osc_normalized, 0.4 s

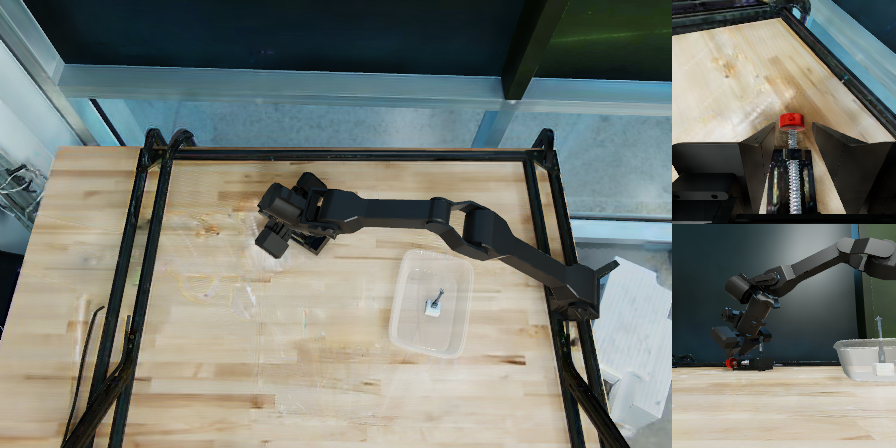R 607 -196 46, 49 -47 -73, -54 -82 16, 41. Camera 474 304 1036, 1 -43 -90, -100 -1 0

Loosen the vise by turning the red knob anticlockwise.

[0.005, 0.002, 0.002, 0.004, 0.000, 0.000, 0.03]
